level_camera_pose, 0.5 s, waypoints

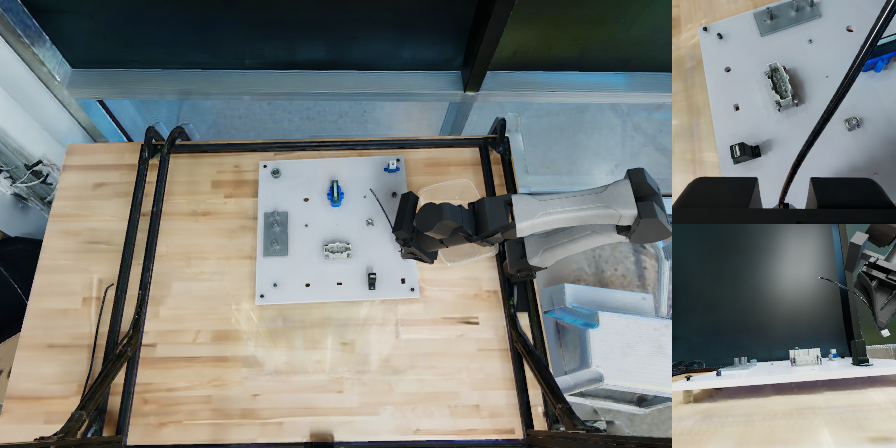R 147 966 333, -65 76 10, 27 11 96, 6. Camera 1069, -1 92 39, 100 1 0
R537741333435576510527511596006

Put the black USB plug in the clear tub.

R557737350463591518572516568000
